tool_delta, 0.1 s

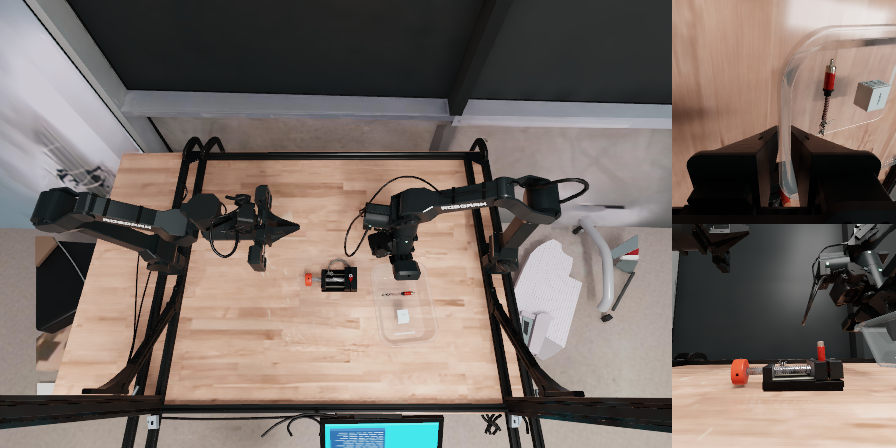R 163 956 313, -5 93 -37, 8 -37 -93, 7. Camera 1028, 0 91 42, 100 0 0

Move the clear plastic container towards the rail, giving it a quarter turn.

R515516505502492519493
